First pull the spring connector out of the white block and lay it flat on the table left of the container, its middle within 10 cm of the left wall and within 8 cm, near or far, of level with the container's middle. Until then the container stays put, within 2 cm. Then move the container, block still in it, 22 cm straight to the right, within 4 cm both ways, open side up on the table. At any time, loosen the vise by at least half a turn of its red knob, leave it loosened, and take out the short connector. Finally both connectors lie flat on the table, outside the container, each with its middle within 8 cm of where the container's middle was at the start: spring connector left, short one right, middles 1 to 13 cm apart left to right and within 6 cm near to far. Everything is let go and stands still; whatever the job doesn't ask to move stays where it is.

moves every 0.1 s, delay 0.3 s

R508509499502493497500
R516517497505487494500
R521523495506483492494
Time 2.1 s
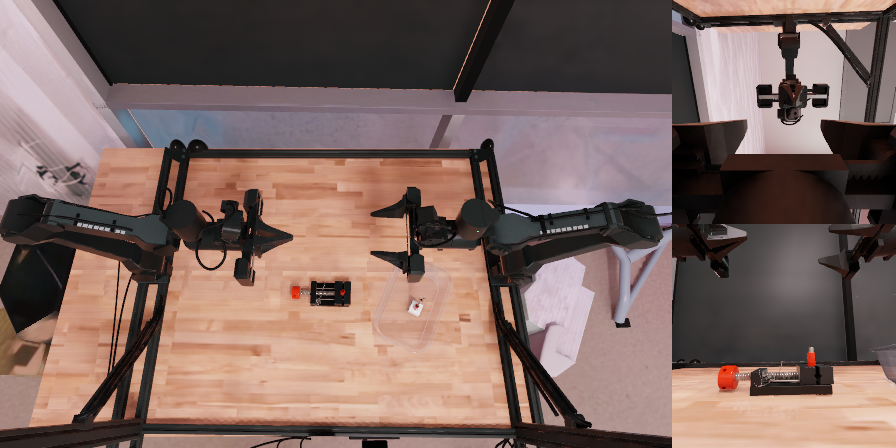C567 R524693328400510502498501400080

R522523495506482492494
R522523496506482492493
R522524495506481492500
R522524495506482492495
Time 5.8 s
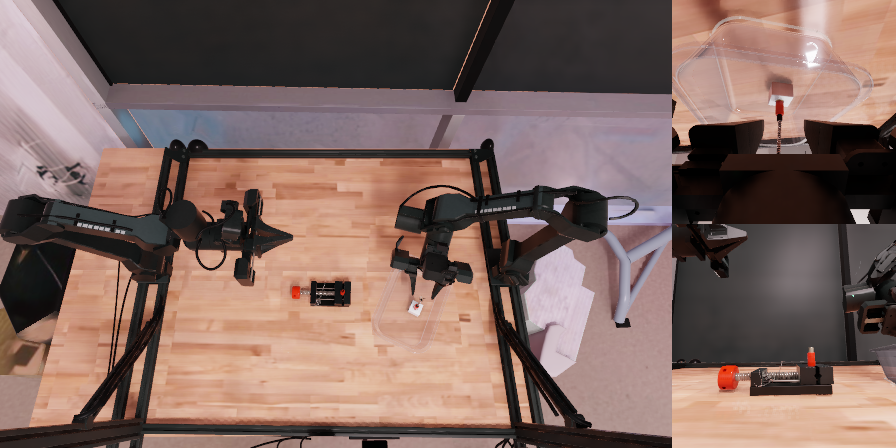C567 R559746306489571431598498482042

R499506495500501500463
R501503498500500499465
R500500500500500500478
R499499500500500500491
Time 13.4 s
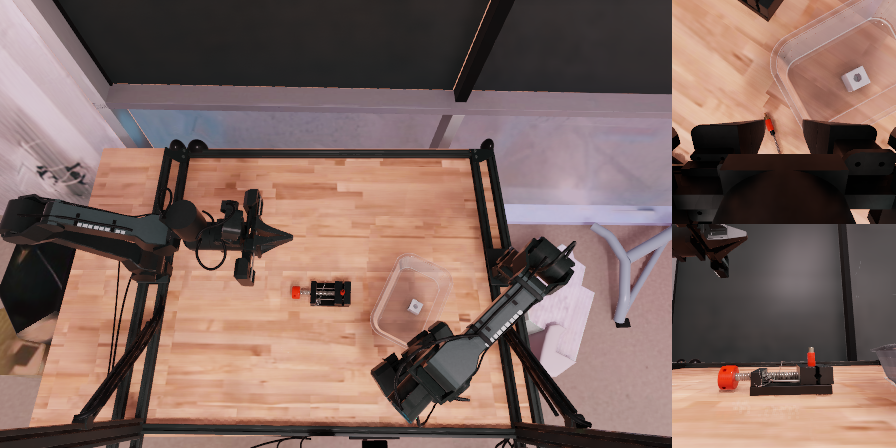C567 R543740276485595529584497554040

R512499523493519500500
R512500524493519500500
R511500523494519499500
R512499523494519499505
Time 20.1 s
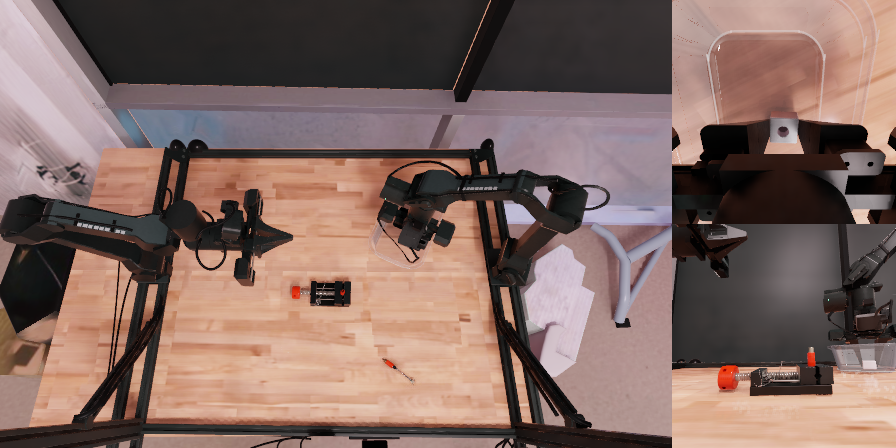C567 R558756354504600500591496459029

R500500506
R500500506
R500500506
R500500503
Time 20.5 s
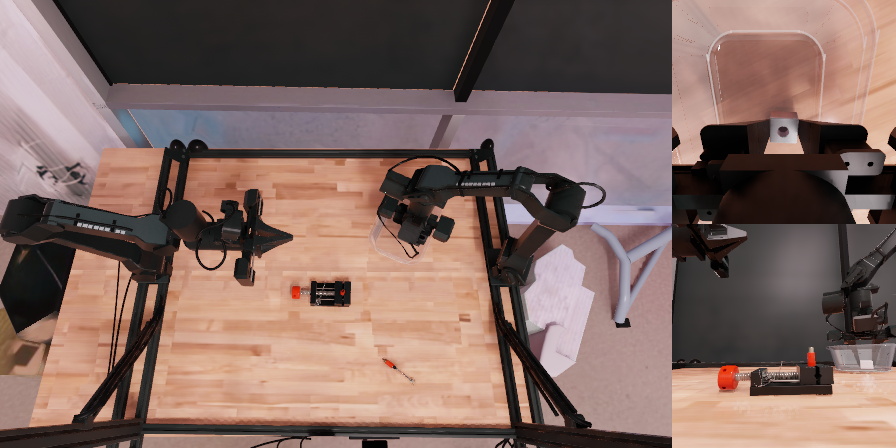C567 R558756356504600500591496459029

hold
hold
hold
hold
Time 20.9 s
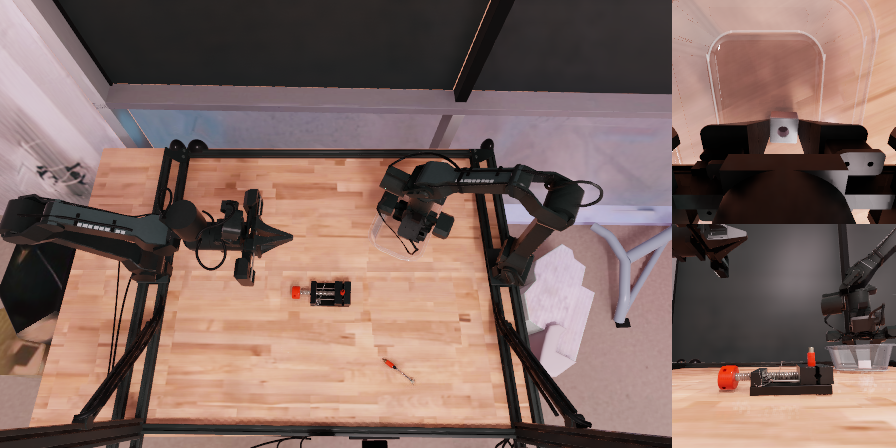C567 R558756358504600500591496459029

R500503501
R500505500
R501506500
R500506500
R500504500
R499502500
R500501500501500500514
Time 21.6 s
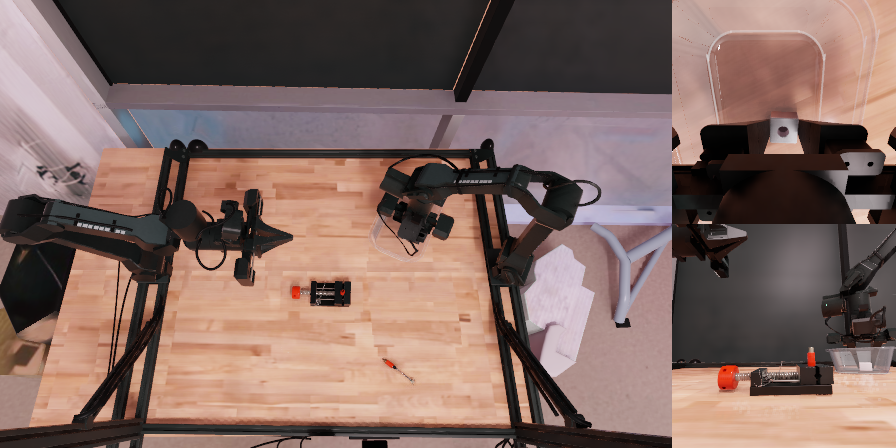C567 R559758358505600499591496459029

R500500500501500500511
R501501500500501500509
hold
hold
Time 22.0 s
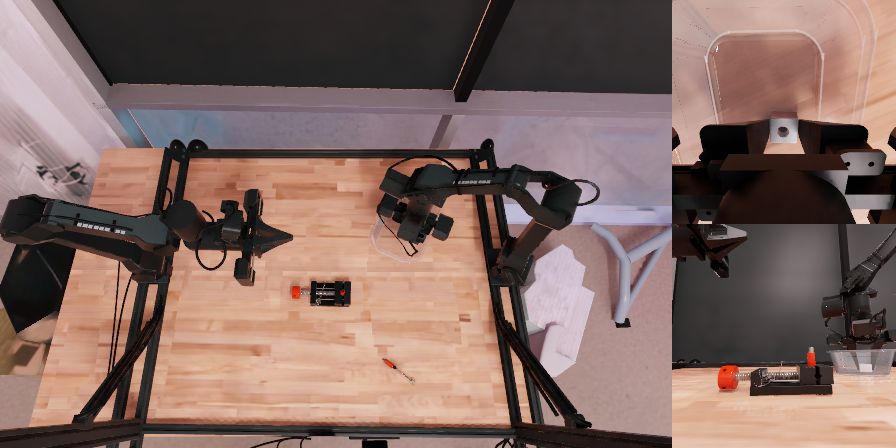C567 R559758358505600500591496459034

hold
R497485498
R494471496501501501500
R486459489501508504508
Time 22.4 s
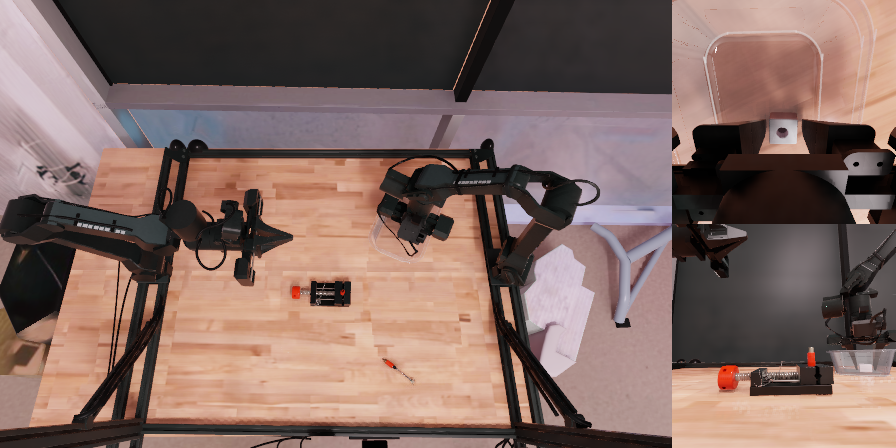C567 R559759358504600500591496459039

R478455482501515508508
R473466479502516508507
R472480478502513507500
R473488479501512506500
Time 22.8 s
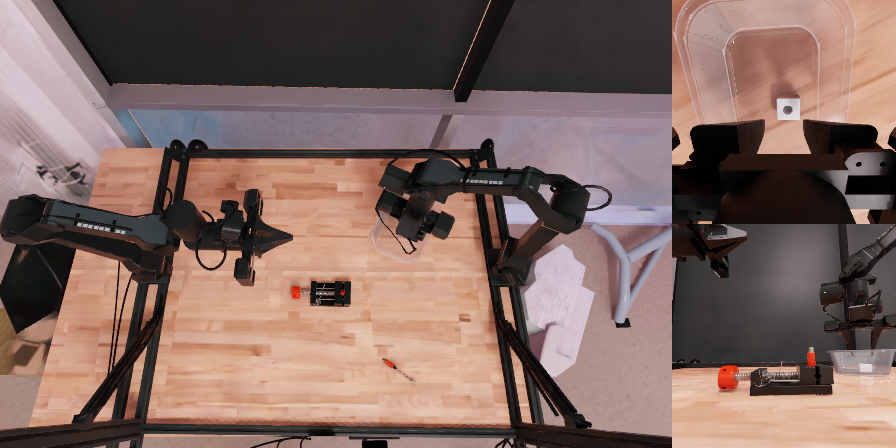C567 R555747356501600501588500452043

R472493479501511506500
R471499478501511506500
R470501477502511506500
R481500485501507504500
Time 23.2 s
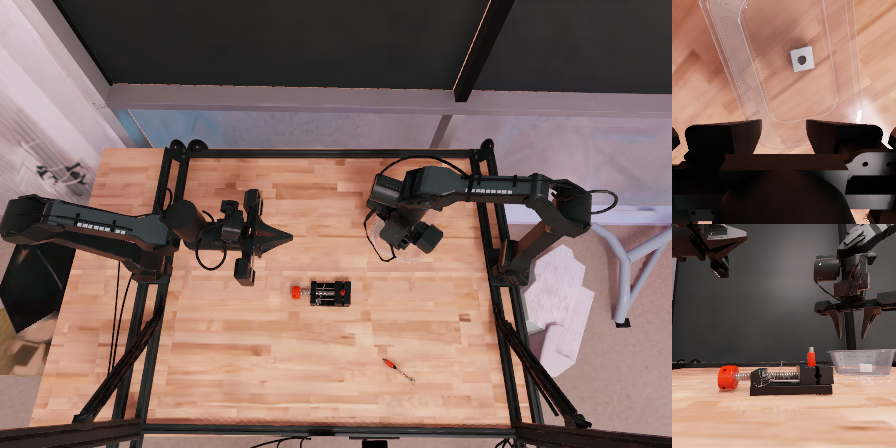C567 R544738347492600504577509437048

R481501485501507504500
R475501482501509505500
R470501476501511506500
R481500486501508504500
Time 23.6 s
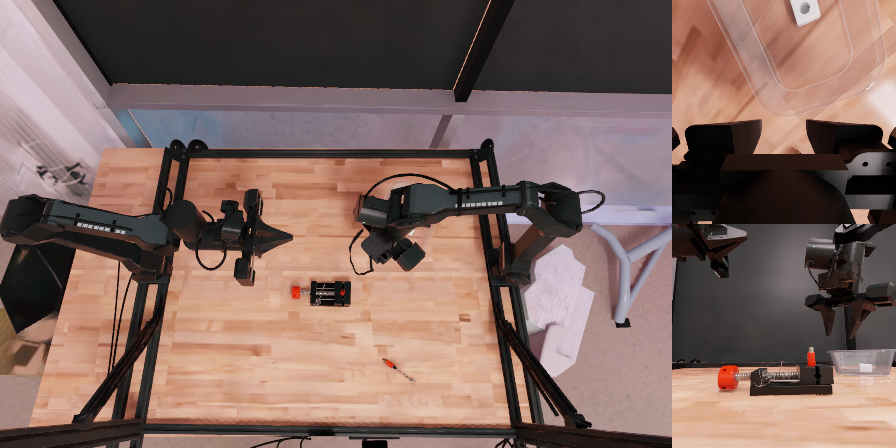C567 R534738340486599508568516428048

R481500486501507504500
R476501482501509505500
R470501477501511506500
R481500485501507504500
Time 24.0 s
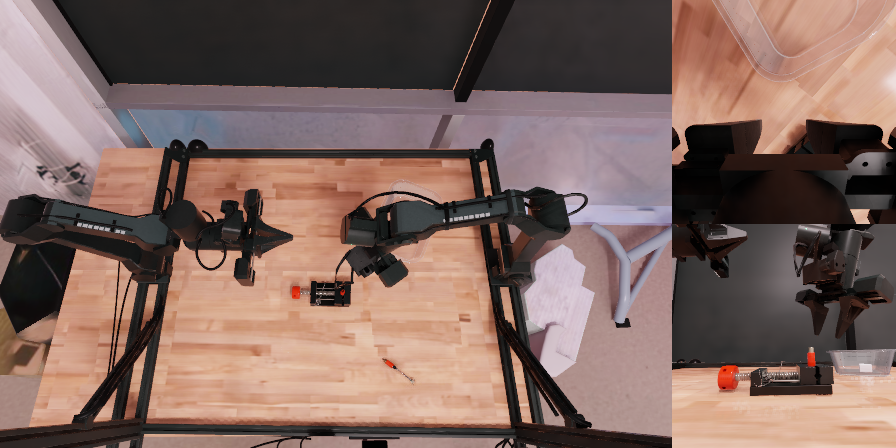C567 R525739333481597512558521421048

R481500486501507504500
R475501481501509505500
R470501477501511506500
R481500486501507504500
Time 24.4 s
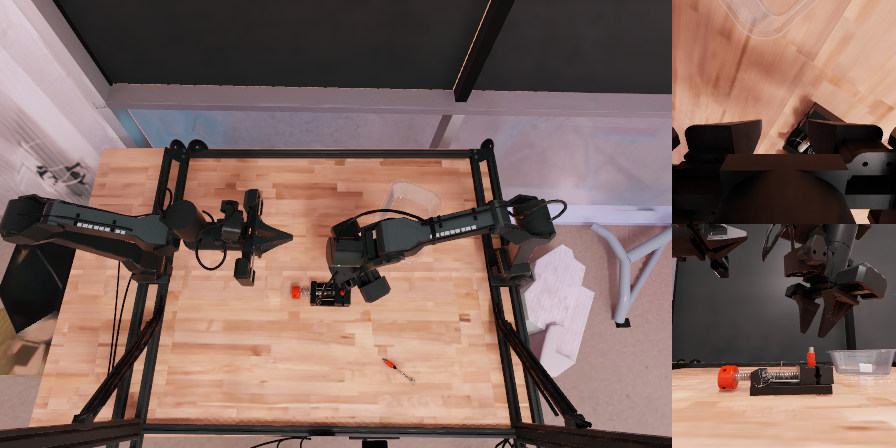C567 R515739326476596516547526415048

R482500485501507503500
R476501482501509504500
R471500477501511506500
R481501485501507504500
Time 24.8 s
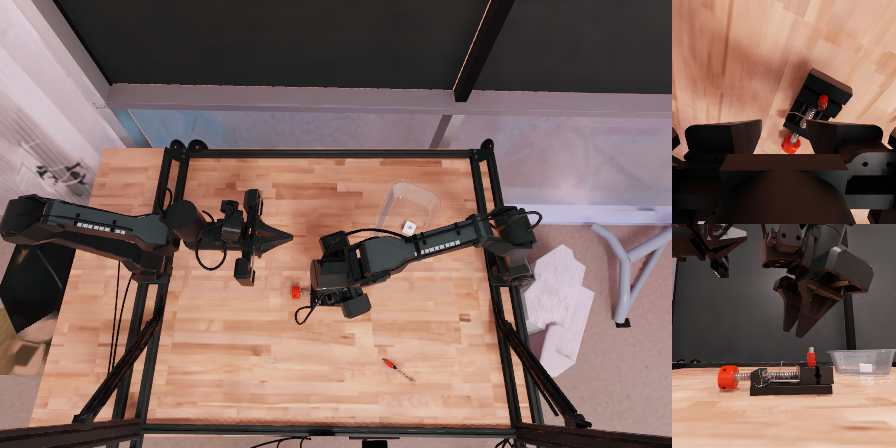C567 R506739320472594520535530411048

R483506490501508504500
R481510492501509505500
R480510491501509505500
R483508492501507504500
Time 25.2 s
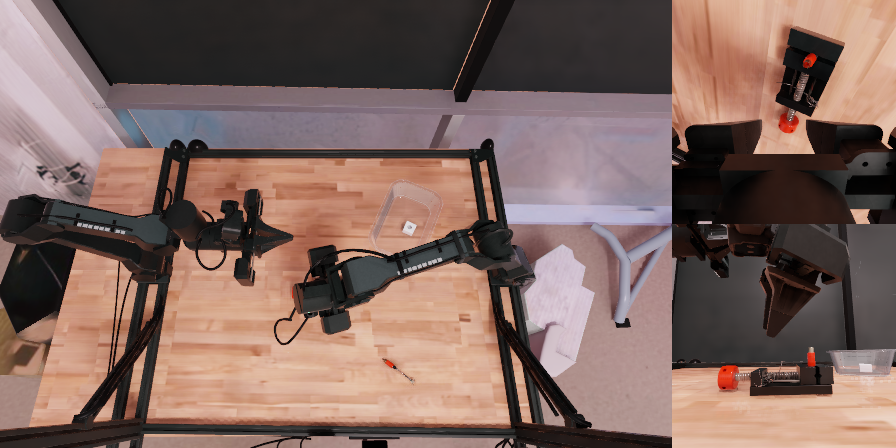C567 R497740313469592526522533408048

R490503496500505502500
R495506499500504502500
R496508502501503502500
R495509502501503501500
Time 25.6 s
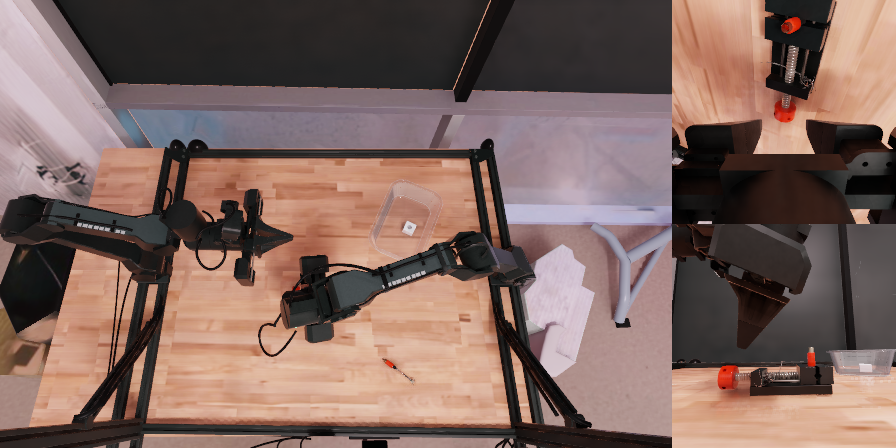C567 R490744310467589530510535407048

R496508501500503501500
R497506502
R497505501500502501500
R497506501501502501500
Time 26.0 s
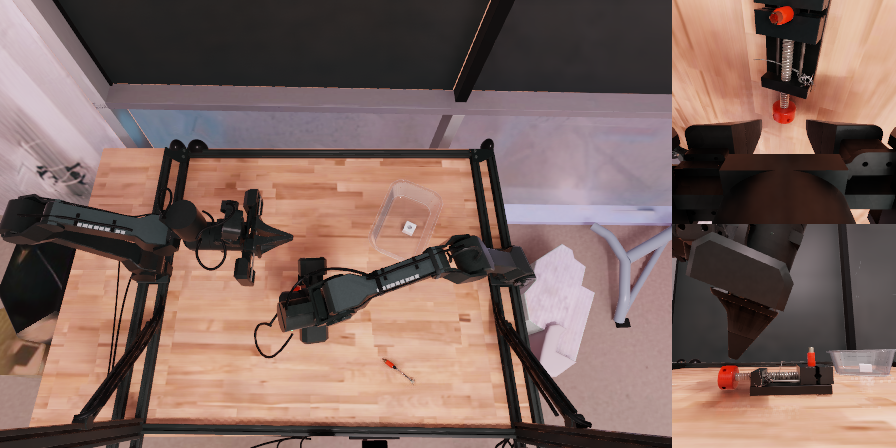C567 R489746310466588532506536407048

R497506501501502501500
R498505501501502501500
R499503500
hold
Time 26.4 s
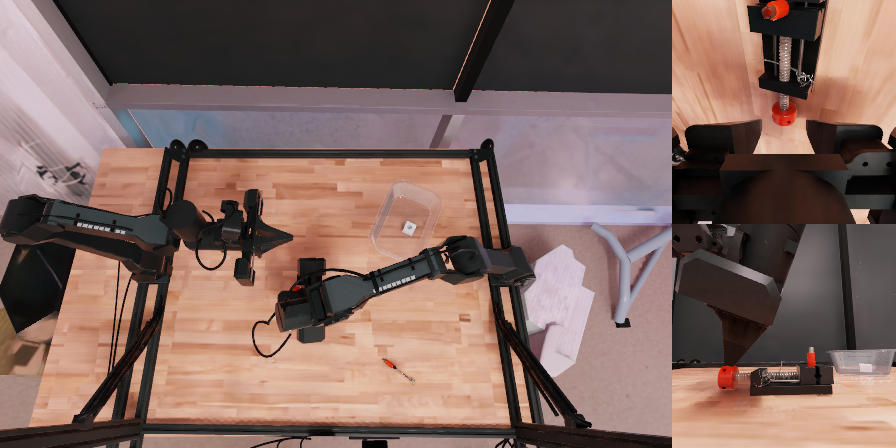C567 R487748311466588534502537407048

hold
hold
R497506502505500500495
R495512504510500500494
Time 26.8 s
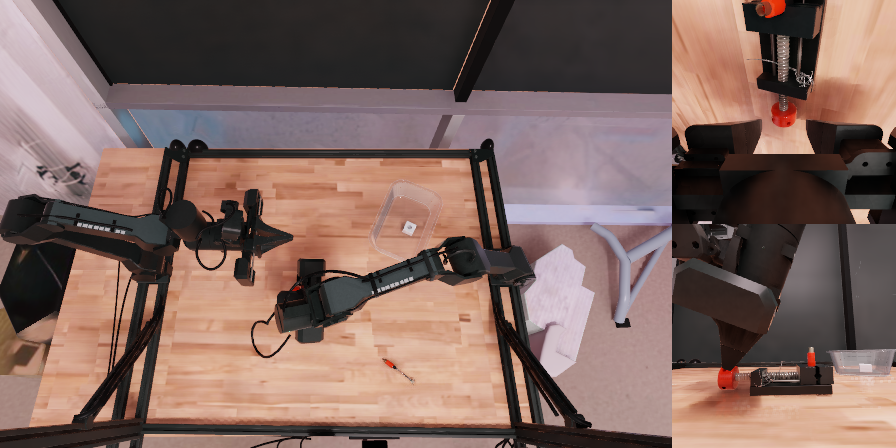C567 R487749311466587535501537407048

R495512503510500500500
R496509504508500500495
R496507504507500500500
R497506504506500500500
R497505504505500500500
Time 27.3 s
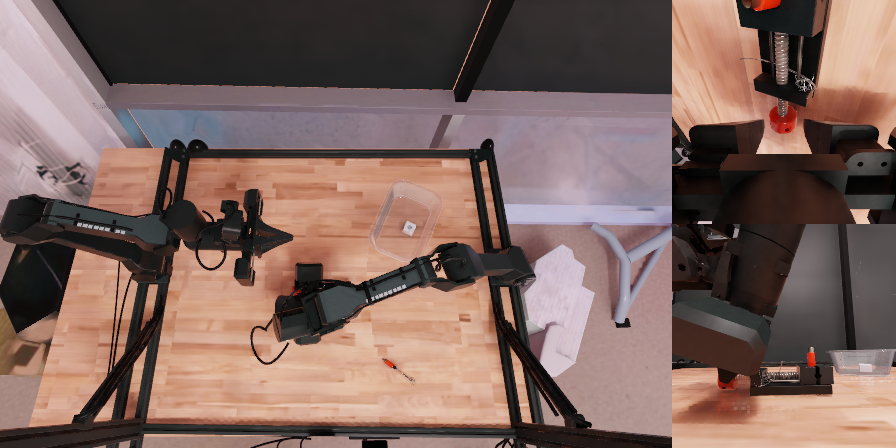C567 R486753312466583544501547412042

R498505502504500500500
R499502501502500500473
R500501501501500500473
R500499500500500500481
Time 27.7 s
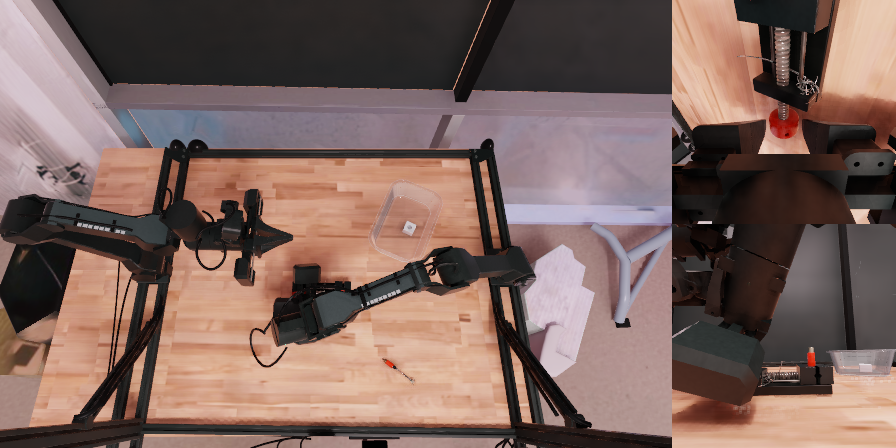C567 R484755314466579550501554416039

R500501499500500500481
R500500500500500500481
R500500500492500500490
R500501499483499500490
R500500499478499500490
R500501498478499500490
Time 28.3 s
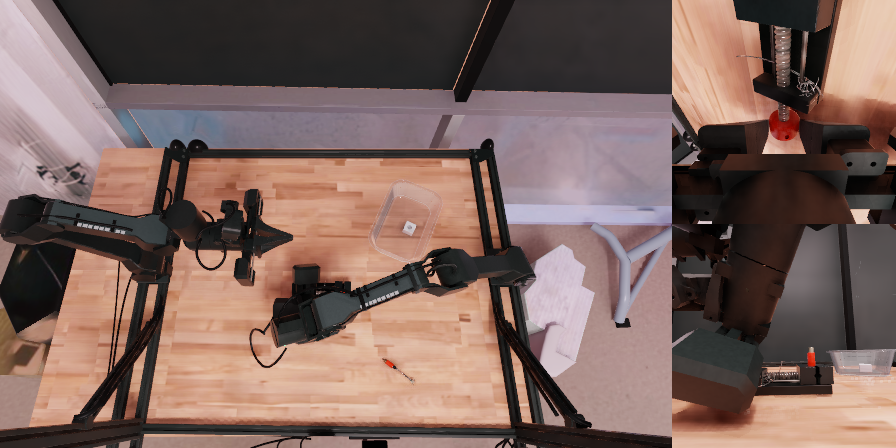C567 R484756315466579551501554416032

R500500499479499500490
R500501499479499500490
R501501498479499500490
R500500498479499500490
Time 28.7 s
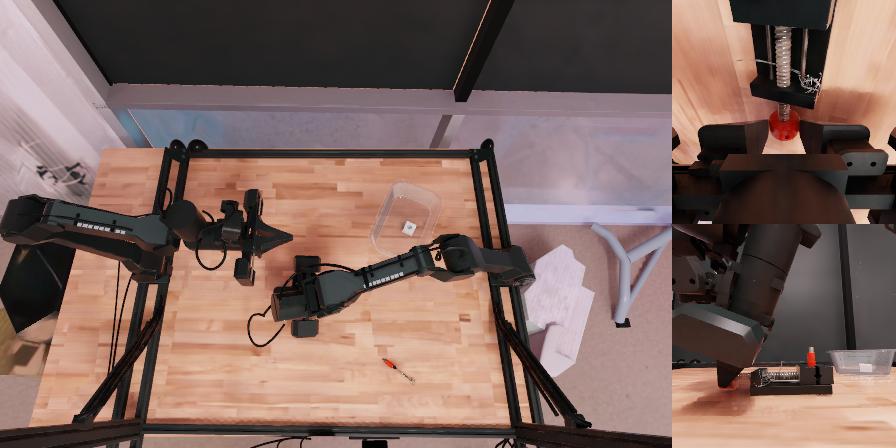C567 R484756314465590526500528404032

R501501498478499500490
R501500499478500500490
R501501499479499500490
R501501499479499500490
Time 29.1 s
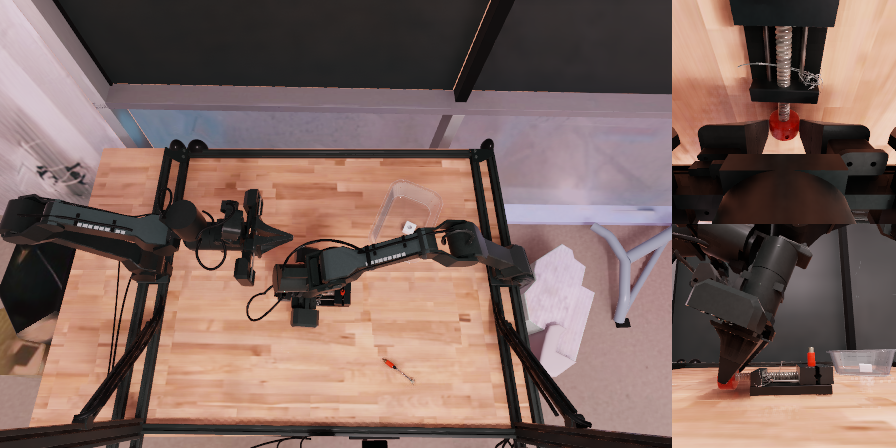C567 R484757314464593499500500400032

R500500499479499500490
R500500499479500500490
R501501499479500500490
R501500499479499500490
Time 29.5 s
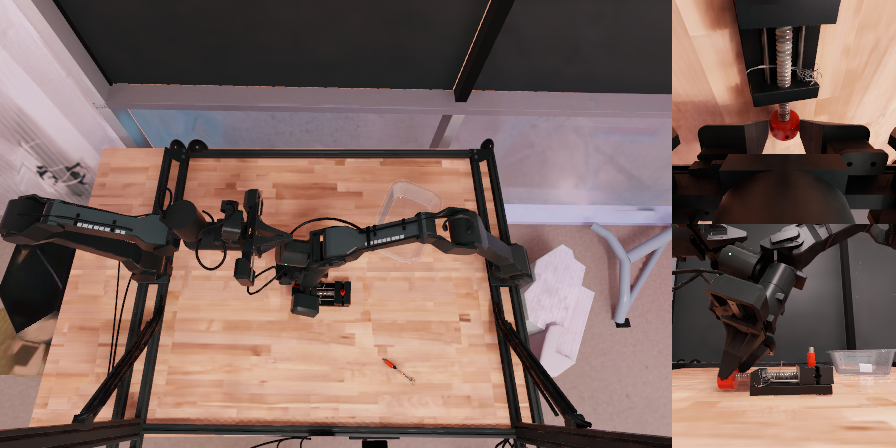C567 R484757313463589472500470405032

R500500499487499500490
R501500500495500500490
hold
hold
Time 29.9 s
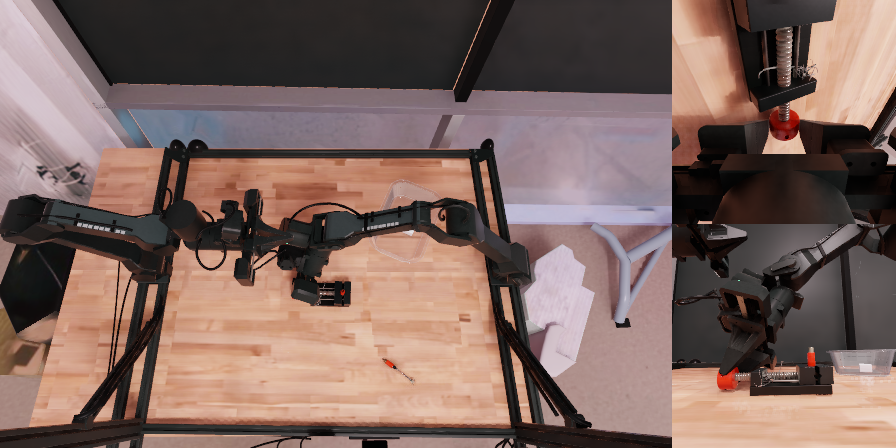C567 R484757313462577449500445417032

hold
hold
R500501500509500499514
R500501500517500499507
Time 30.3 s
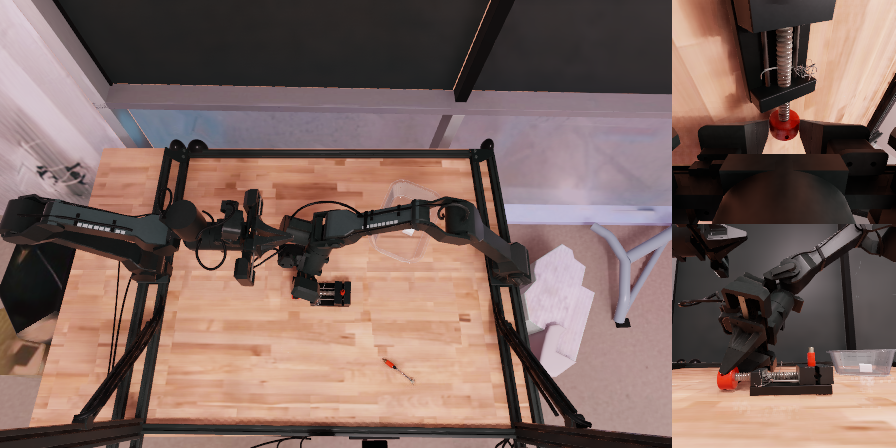C567 R484757313461576447500443418032

R500501500522500500505
R500500500521500500500
R499499502521501500500
R499498501521501500500
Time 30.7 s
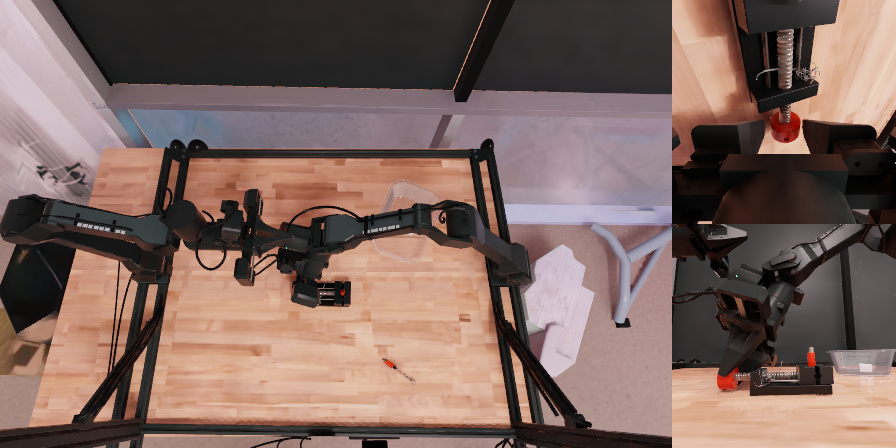C567 R484758313463583459500456410040

R499498501521501501500
R499499501521500500500
R499499501521500500500
R500499501521501500500
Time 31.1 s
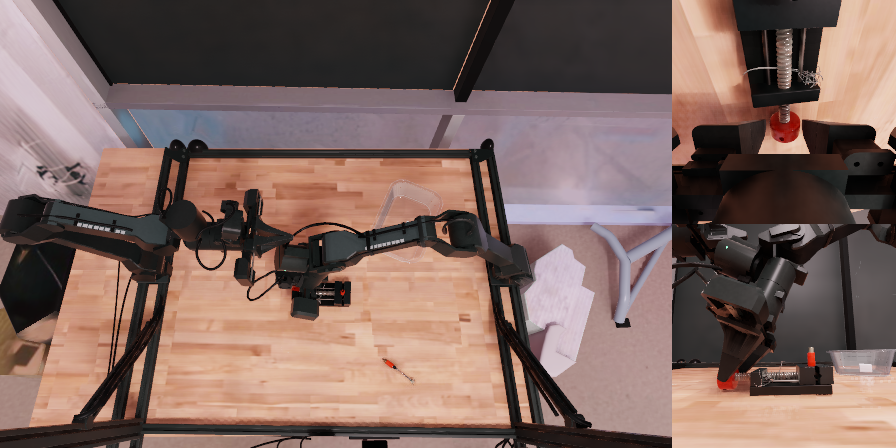C567 R484757314464592485500484401039

R499498501521501501500
R500499501521501500500
R500499501521500500500
R500499501521501500500
